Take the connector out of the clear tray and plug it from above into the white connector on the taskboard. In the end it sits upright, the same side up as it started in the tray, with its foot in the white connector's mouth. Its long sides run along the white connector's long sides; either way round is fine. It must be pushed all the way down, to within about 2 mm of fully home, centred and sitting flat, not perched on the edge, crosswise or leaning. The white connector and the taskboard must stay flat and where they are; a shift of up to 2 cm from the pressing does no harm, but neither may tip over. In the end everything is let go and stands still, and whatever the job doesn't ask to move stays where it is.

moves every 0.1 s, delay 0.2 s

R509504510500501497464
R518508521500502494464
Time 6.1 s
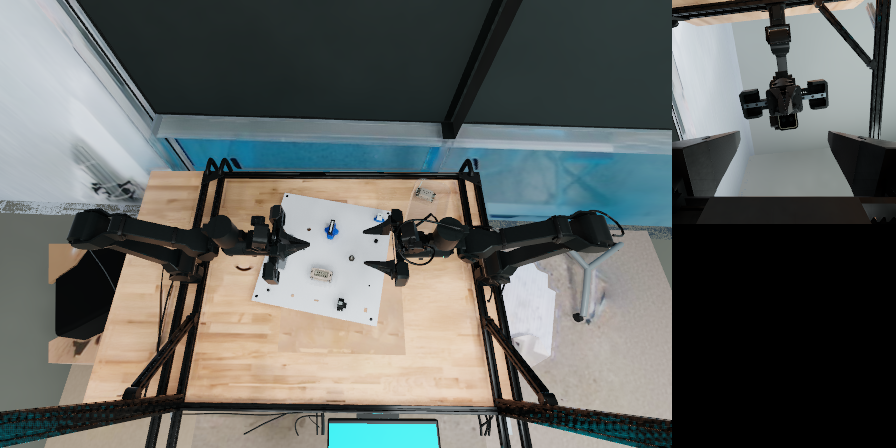C564 R521690328400506501498490401080

R523511527499503491476
R523511527499504491494
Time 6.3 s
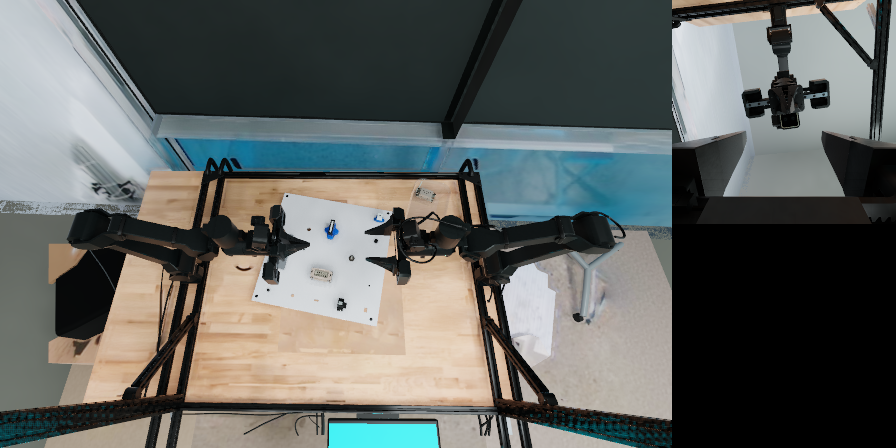C564 R523690330400508502497490401059

R522511526499503492500
R523511525499503492500
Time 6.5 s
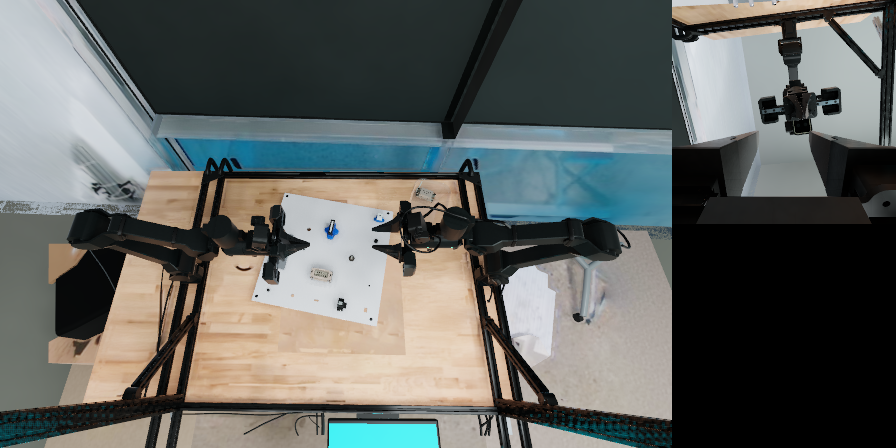C564 R528692336401514505494489401045

R523511526499503492500
R522512525500503492500
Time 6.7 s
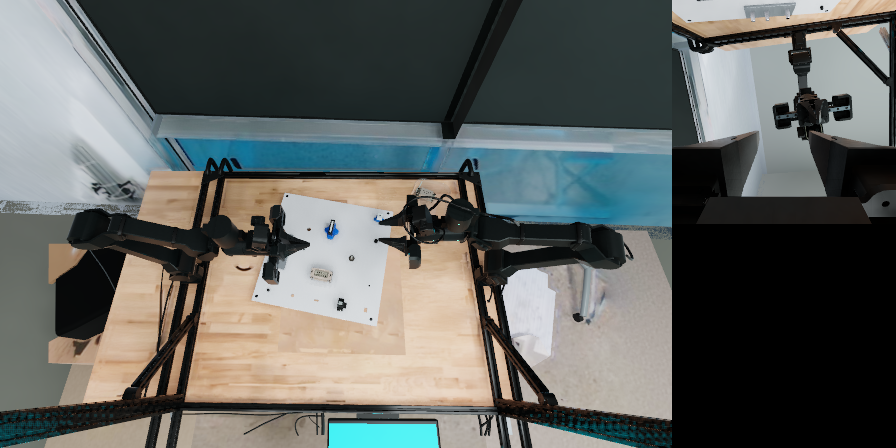C564 R533694341402519507491489401045

R523512526500503492500
R523511526499503492500
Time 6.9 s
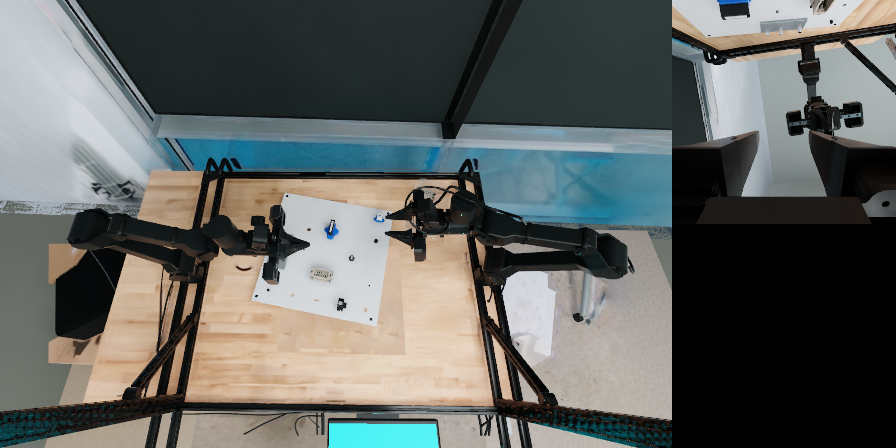C564 R538697347404525509488488401045

R523510526499503492500
R522511525499503492500
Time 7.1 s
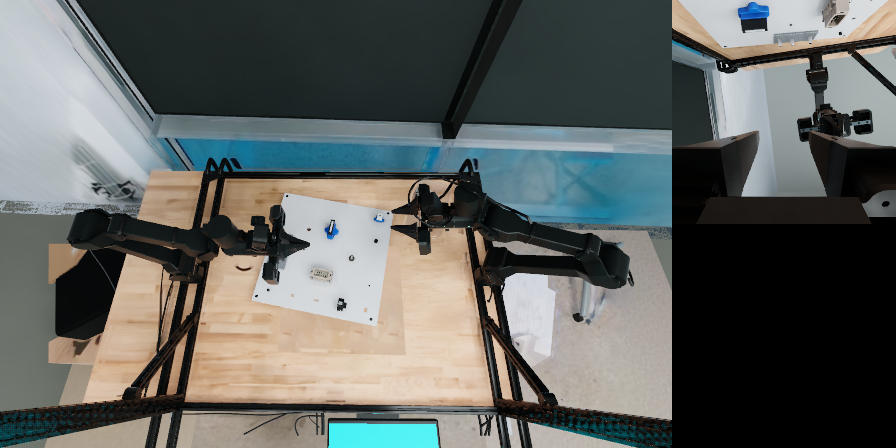C564 R543699352405530511485489402045

R523512526500503492500
R522511525500503492500
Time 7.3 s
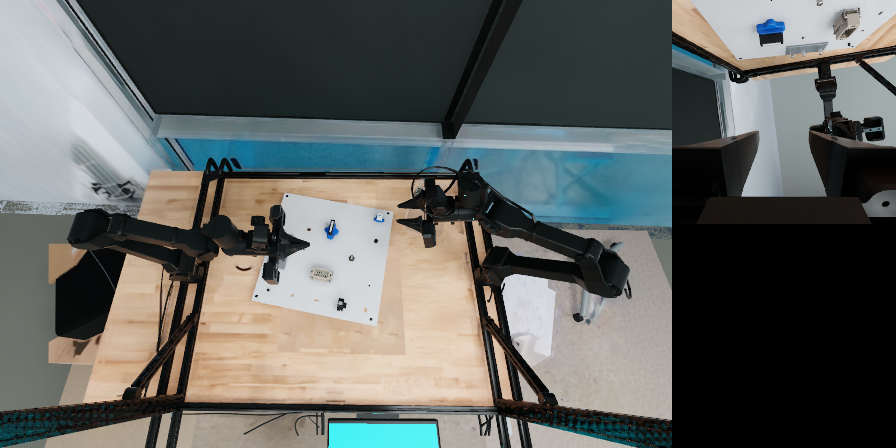C564 R547701357407535513482489402045

R522512525499503492500
R522513526499503492500
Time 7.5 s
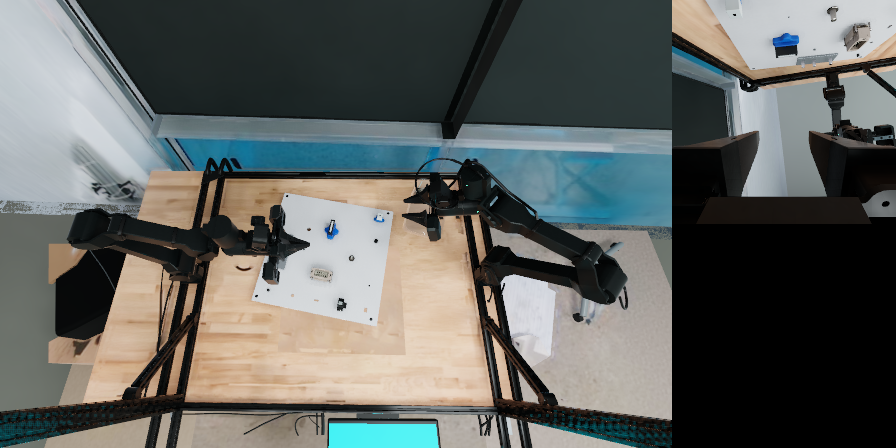C564 R552703362410540515479489403045

R522514525499503492500
R522515525499503492500
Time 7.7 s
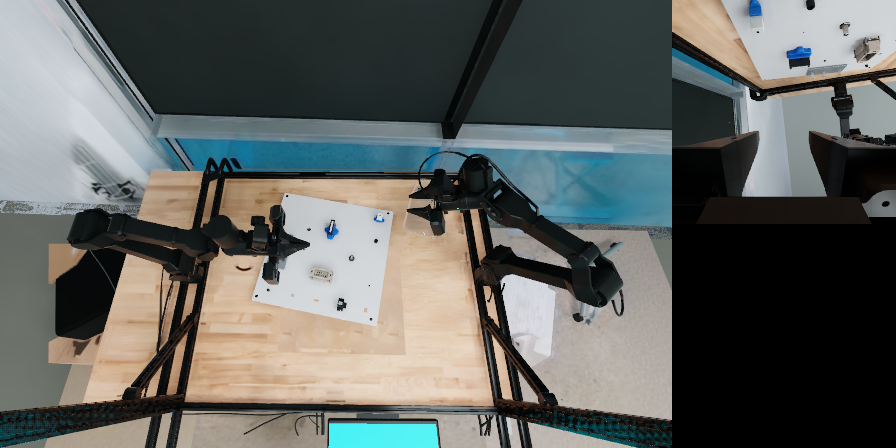C564 R557705367412546516477490403045

R522515526499503492500
R522515525500503492500
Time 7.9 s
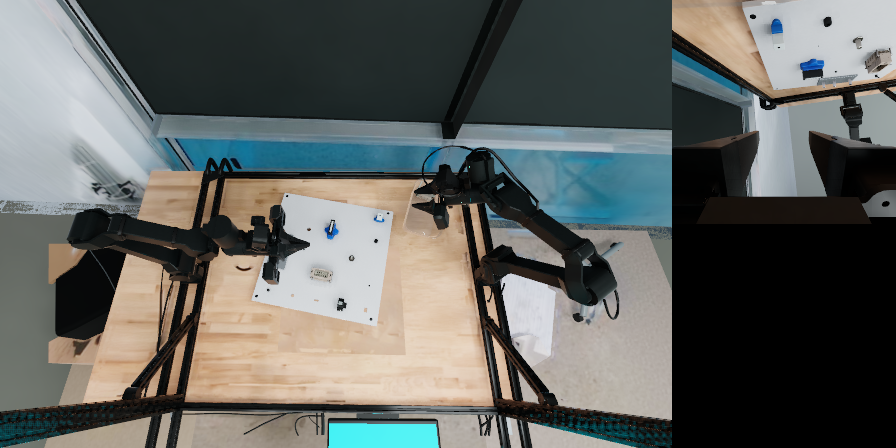C564 R561708372415550518474490404045

R522516524500503492500
R522517524499503492500
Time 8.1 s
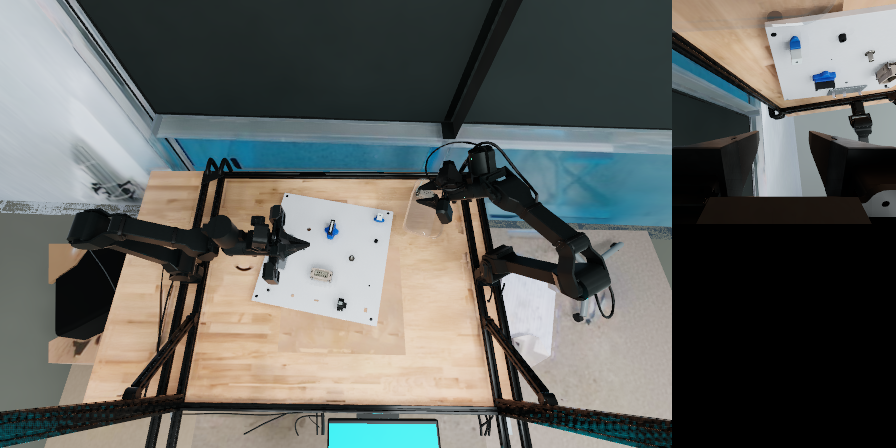C564 R566711377419555519471491405045

R521517524499503492500
R520519524499503492500
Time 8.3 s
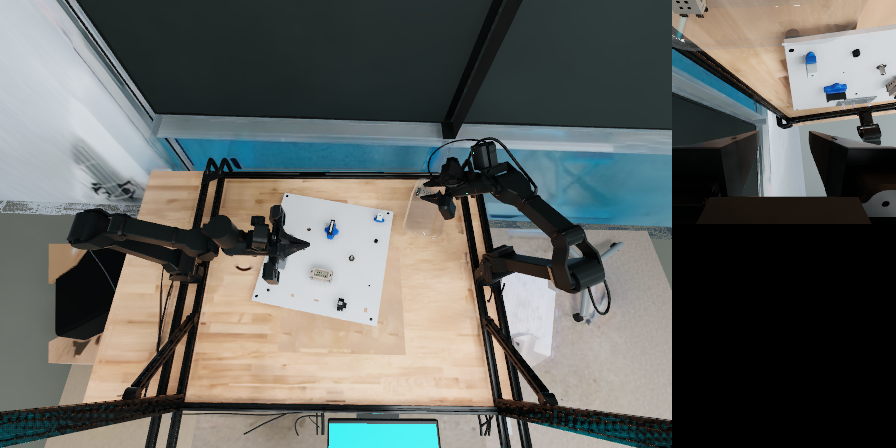C564 R570714382422560520469492405045

R520521524500503491500
R519521522499503492500
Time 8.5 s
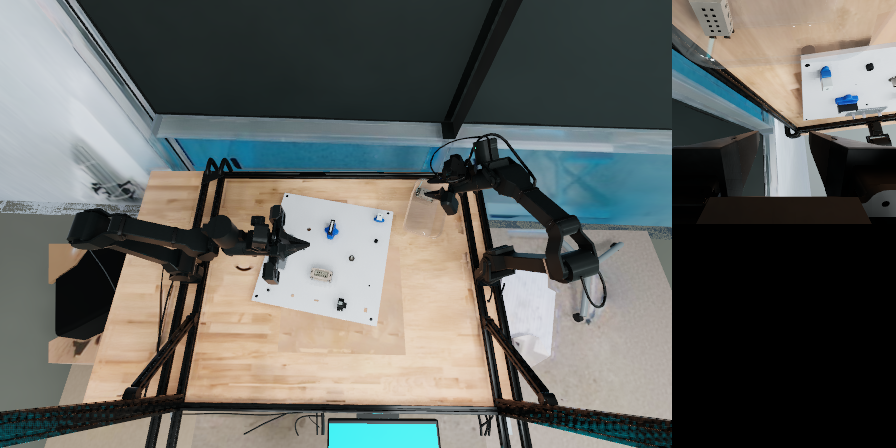C564 R575718386426564521467493406045

R518523520499503492500
R515523516499503493500
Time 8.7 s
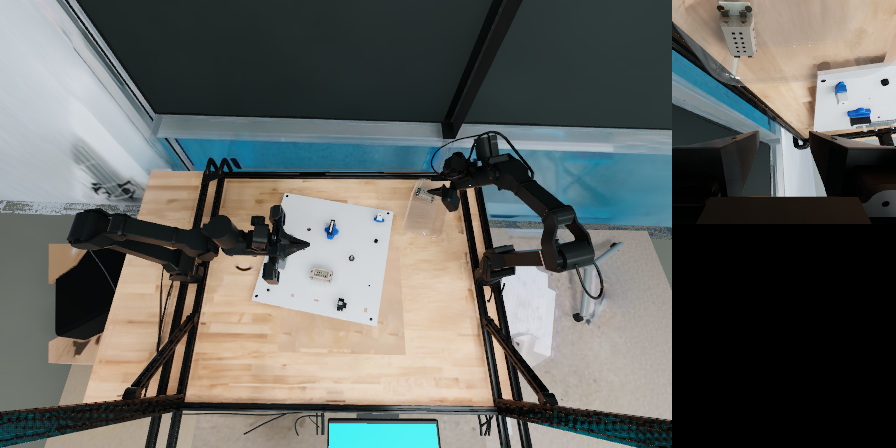C564 R579722391430568523465495407045

R512520513500503494500
R509517510500502495500
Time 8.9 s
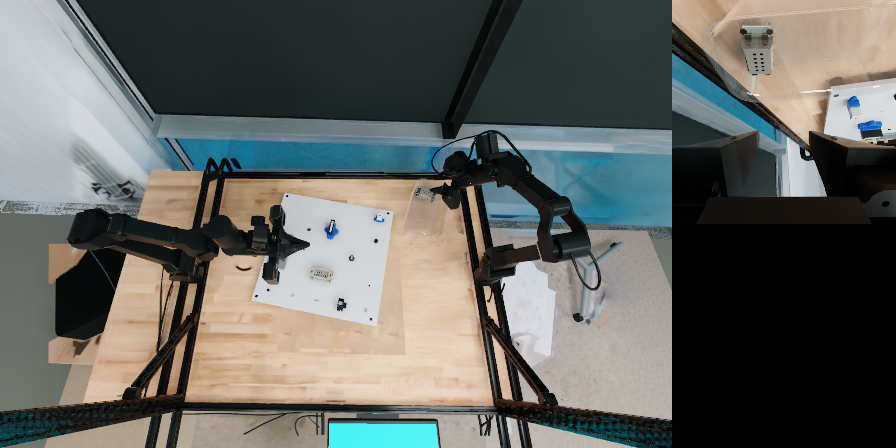C564 R582727394434572523463496407045

R506512507500501497500
R504511504500501497500
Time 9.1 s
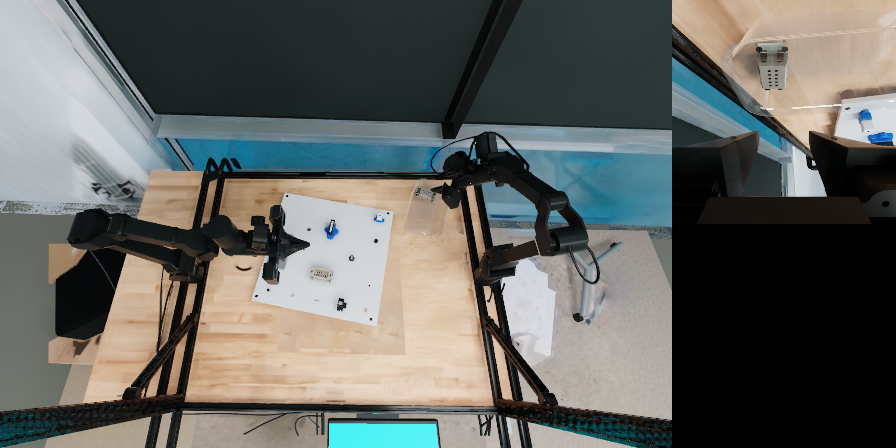C564 R584730397438574524461497408045

R503511502
R503511502499501498500
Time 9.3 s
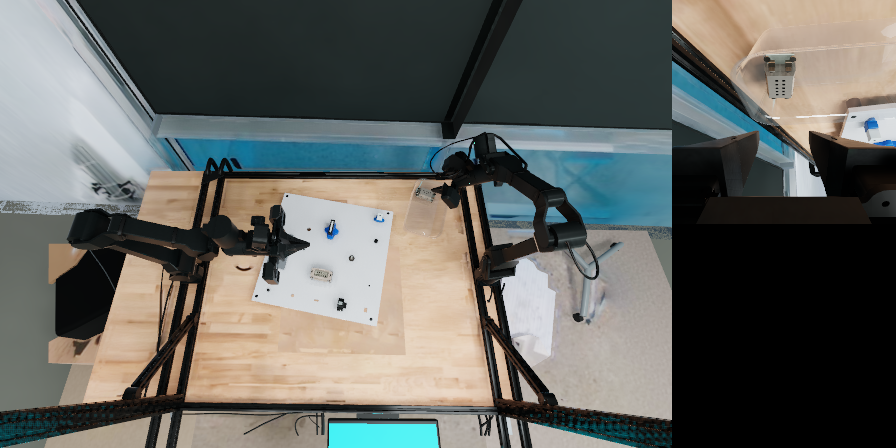C564 R585733398439576525461498408045

R502508501499501498500
R501507501
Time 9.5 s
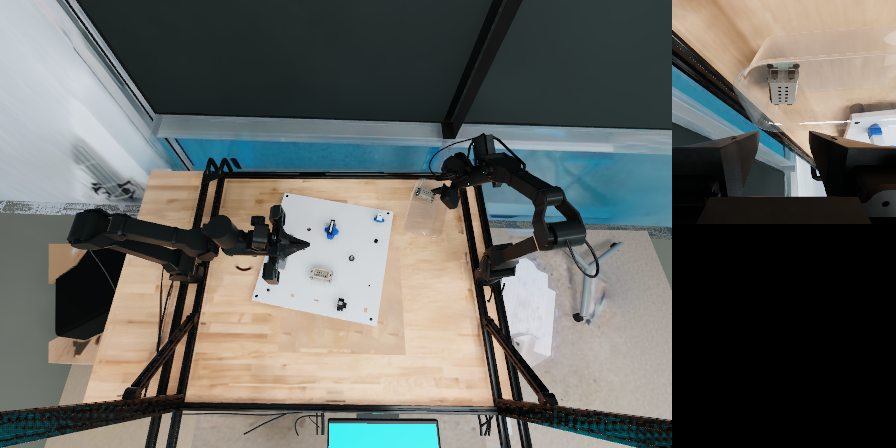C564 R586735398441577525460499408045

R501506501500501498500
R501507501
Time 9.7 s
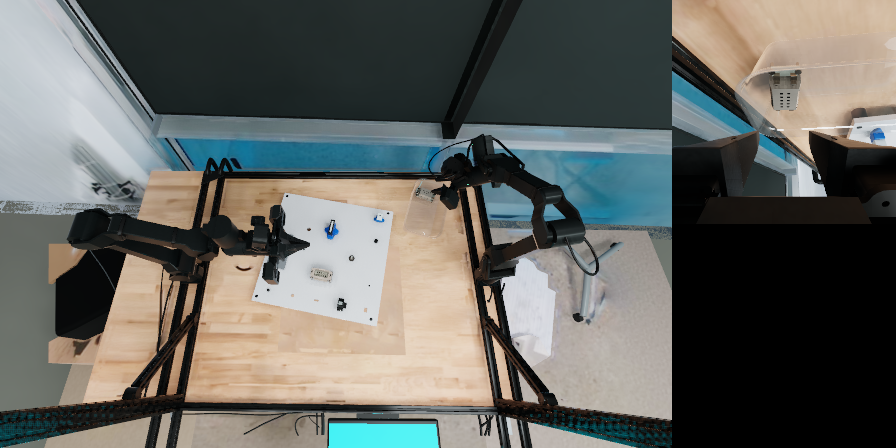C564 R586736399442577525460499409045

R501507500
R501506500499501499500
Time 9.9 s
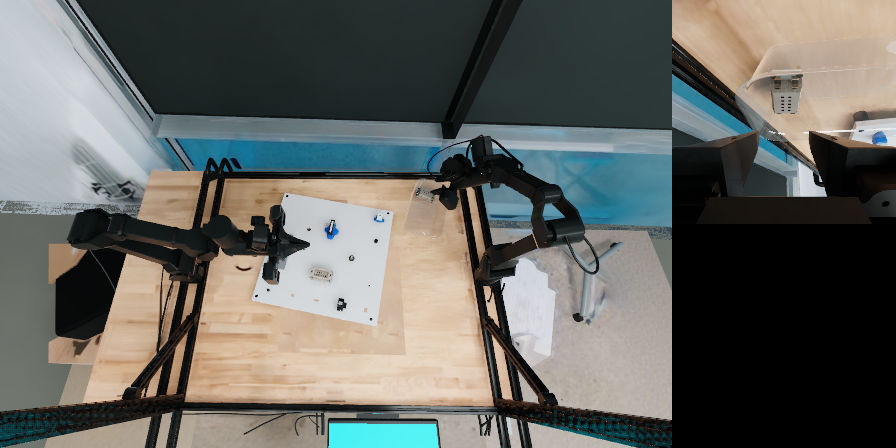C564 R586737399443578525459500409045

R501503500
hold
